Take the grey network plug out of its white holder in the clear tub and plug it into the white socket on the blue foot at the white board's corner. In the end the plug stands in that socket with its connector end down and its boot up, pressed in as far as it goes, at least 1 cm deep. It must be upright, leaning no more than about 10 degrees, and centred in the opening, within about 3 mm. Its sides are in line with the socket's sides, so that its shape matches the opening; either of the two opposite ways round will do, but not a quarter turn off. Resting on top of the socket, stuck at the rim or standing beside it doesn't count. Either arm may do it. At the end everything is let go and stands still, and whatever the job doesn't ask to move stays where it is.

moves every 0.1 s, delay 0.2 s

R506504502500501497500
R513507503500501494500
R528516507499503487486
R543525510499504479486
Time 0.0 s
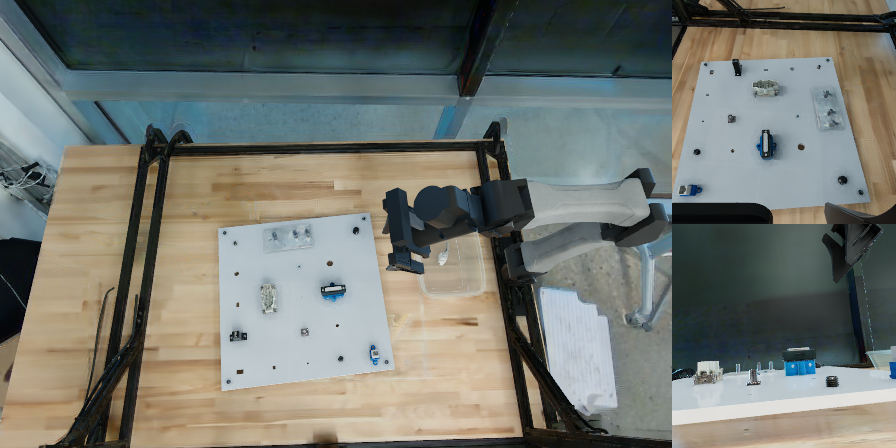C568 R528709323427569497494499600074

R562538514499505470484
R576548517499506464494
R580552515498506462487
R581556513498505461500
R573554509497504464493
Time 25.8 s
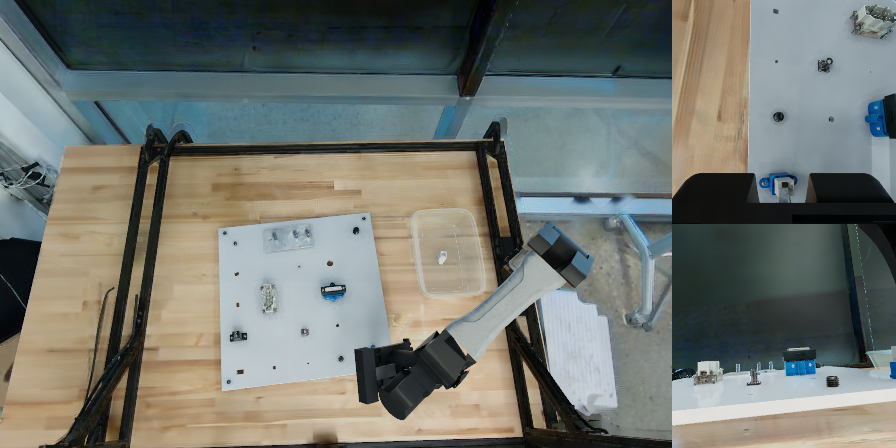C568 R528745277449584518490473596007

R498499501
R498500501500501500493
hold
R499501501
hold
R498502501
R498502501
R498502501
R499502501
R499502501
R499502501
R499502500
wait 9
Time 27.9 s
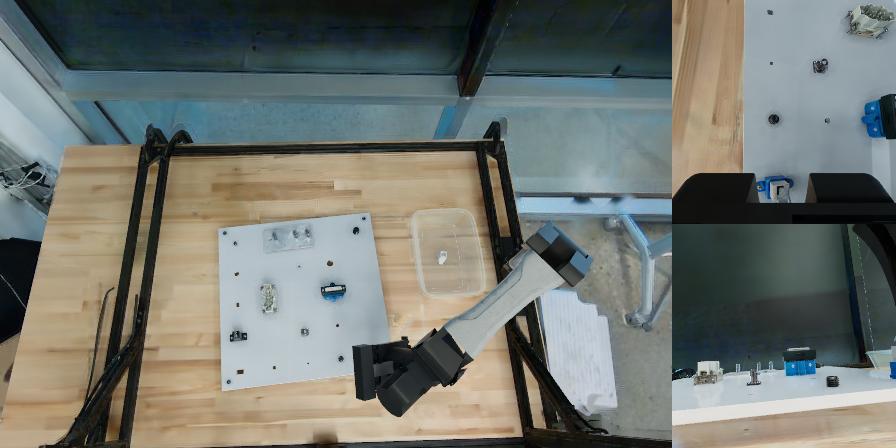C568 R528745278449584519491473596007

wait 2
R500499499500499499493
R501499498
R501499497
R503499496
R504499496500498499493
R504499496
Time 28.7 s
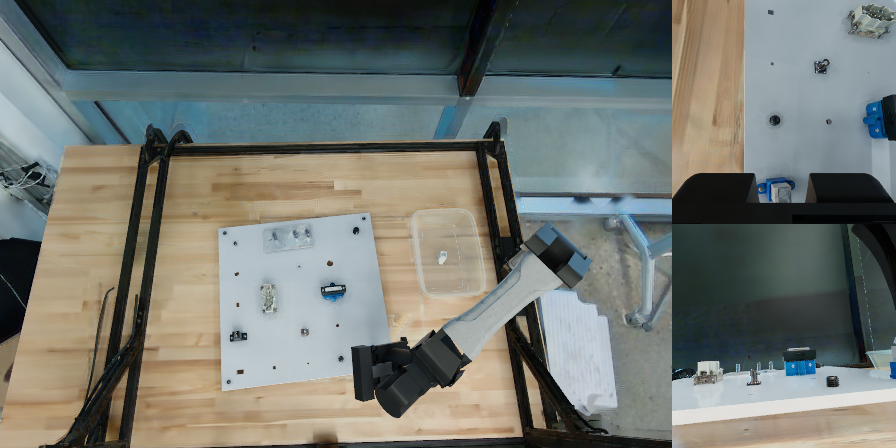C568 R527745278449584519491473596007

R504499497
R504499497
R505500497
R505501497
R505502497
R505503498501498498493
R505504498501498498493
R505504498501498498493
R505504498501498498493
R505504498501498498493
R505504498501498498493
R505504498501498498493
R505504498501498498493
R505504498
R505504498
R505504498
R504503498
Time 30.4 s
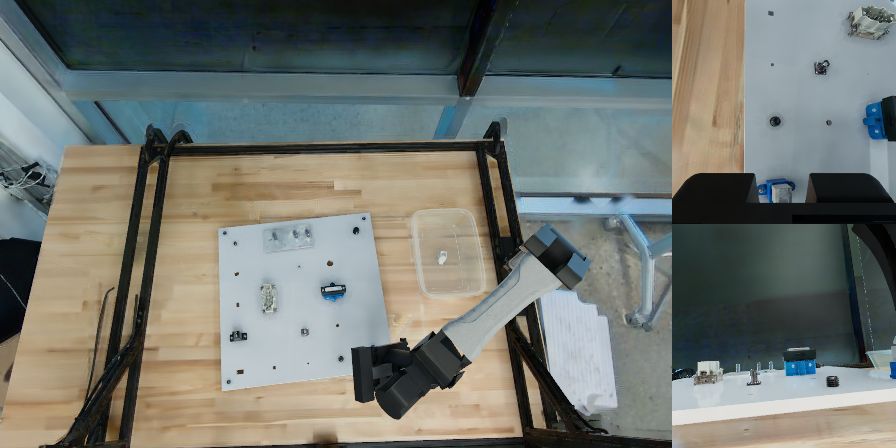C568 R527745277449584520491472596007

R504503499
R504503499
R504503499
R504503499
R504503499
R503503499
R503503499
R503503499
R503503499
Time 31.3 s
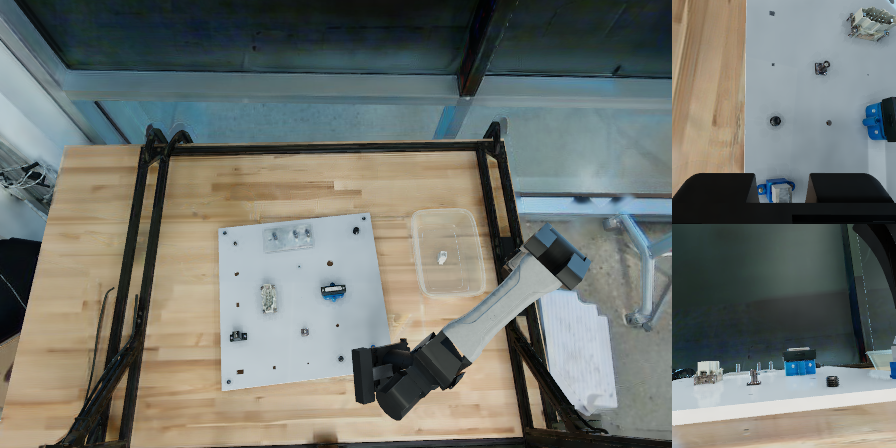C568 R527746277449584520490471595007

R503502499
R503502499
R503502499
R502502499
R502502499
hold
R501501499
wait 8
R500502500497501497493
R500503501495503495493
R500503501493502493493
R500502501493502491493
R500502501493502490493
R500502501493501489493
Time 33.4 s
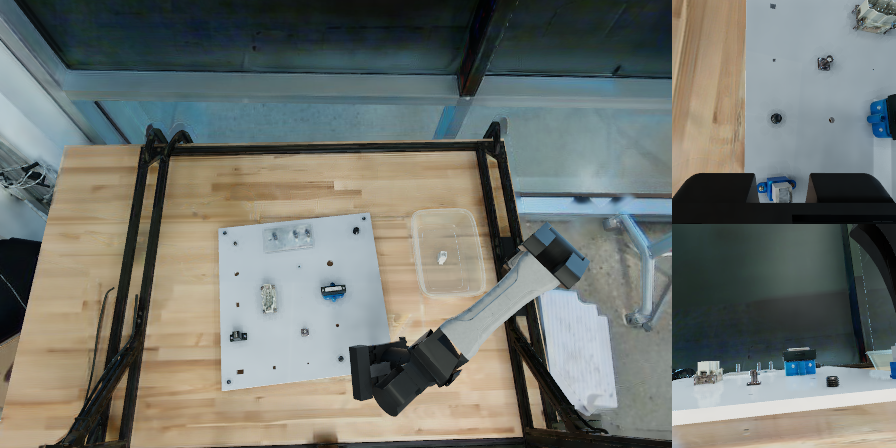C568 R527746278453587516490476597007

R500503501494500490493
R500503502494500490493
R500503502494499490493
R499504502495499489493
R499504502495499490493
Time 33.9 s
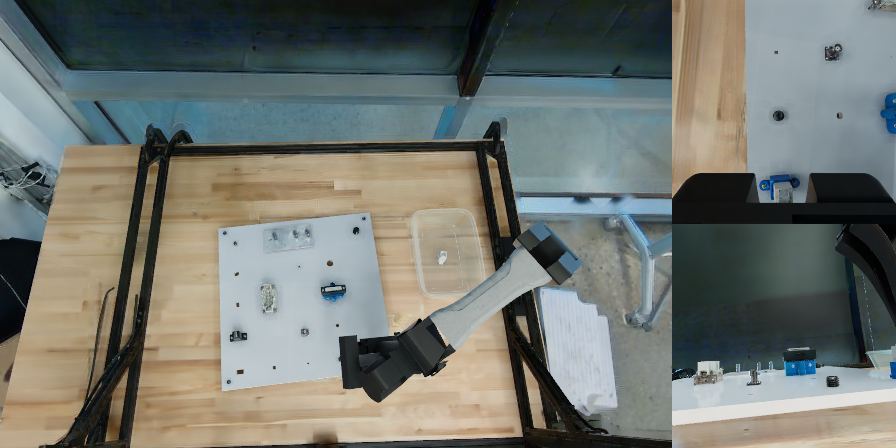C568 R527747278463593508490487599007

R499505502495499490493
R498504502495499491493
R498504502495499490493
R498504501497498492493
R497505501498499494493
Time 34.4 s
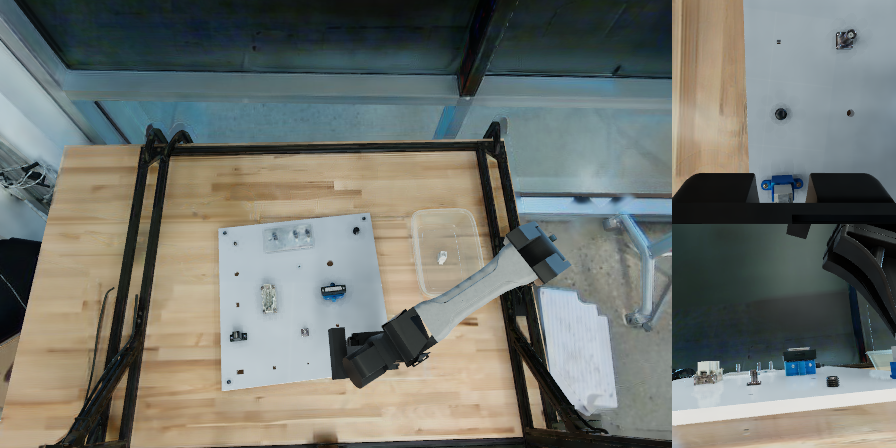C568 R526748279475597500490497599007

R497506501500499497493
R497507501
R497507501
R497507501
R497507501
